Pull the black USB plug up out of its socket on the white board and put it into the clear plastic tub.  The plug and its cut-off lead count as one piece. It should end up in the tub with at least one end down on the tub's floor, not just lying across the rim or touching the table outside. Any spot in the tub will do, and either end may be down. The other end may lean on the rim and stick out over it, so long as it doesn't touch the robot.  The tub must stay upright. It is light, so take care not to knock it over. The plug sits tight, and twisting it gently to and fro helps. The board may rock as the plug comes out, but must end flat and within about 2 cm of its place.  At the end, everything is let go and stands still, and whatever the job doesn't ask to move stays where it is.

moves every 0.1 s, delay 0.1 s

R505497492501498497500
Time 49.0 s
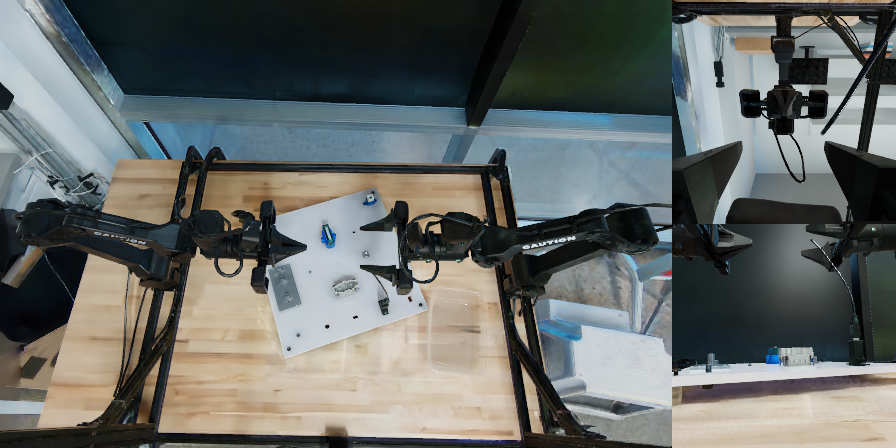C564 R519689329400507503497501400080

R511495484501496494500
R520501476502492488500
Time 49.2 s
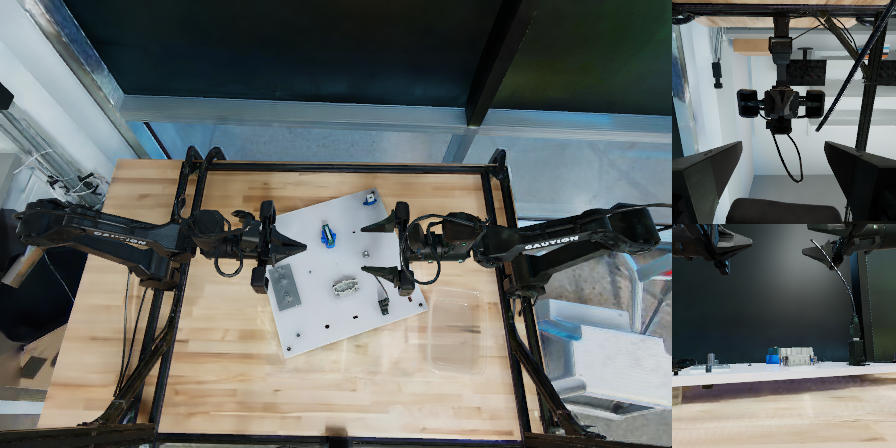C564 R521687326401511500501501400080

R526510473502490484500
R528527477503490483500
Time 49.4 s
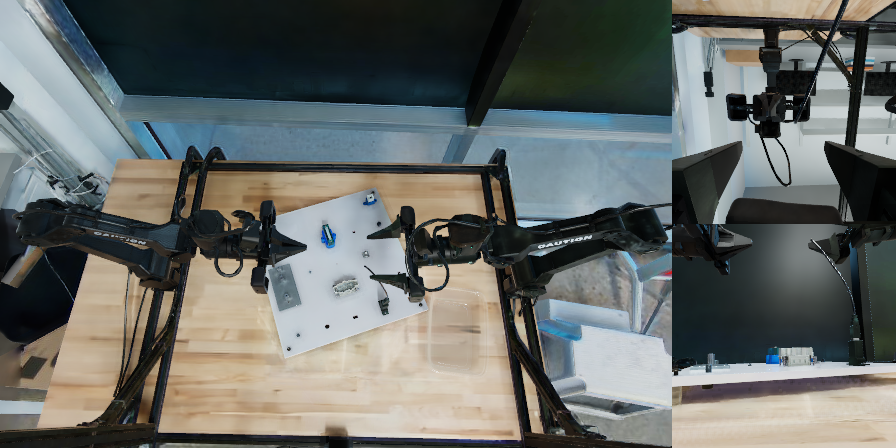C564 R526689321403521493507502400080

R528540481503490484500
R524550489502491486500
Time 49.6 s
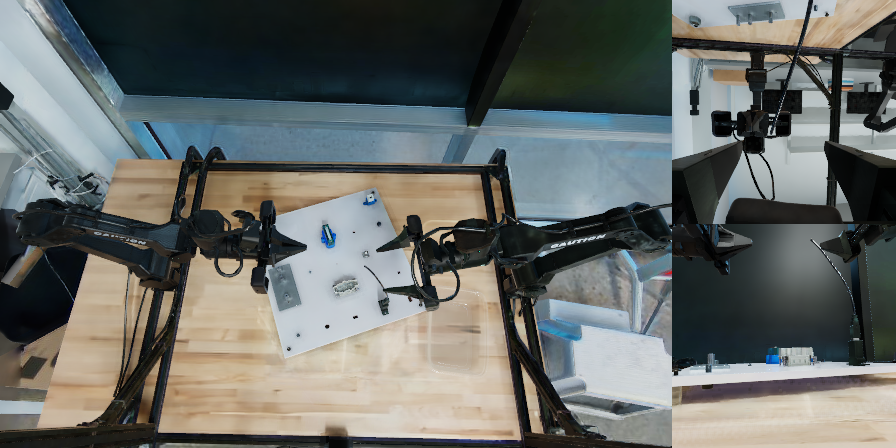C564 R532698316407534486516502401080

R521552494502492487500
R519554498502493489500
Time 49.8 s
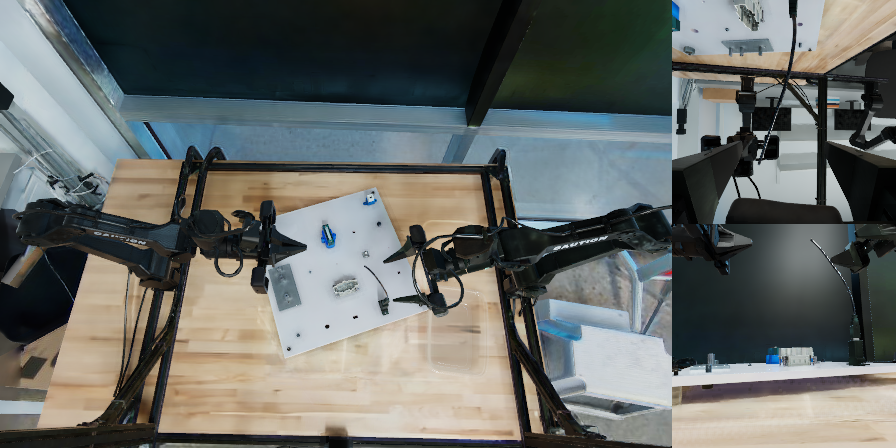C564 R536706315410540482520501402080

R517553500502494490500
R514549502501495492500
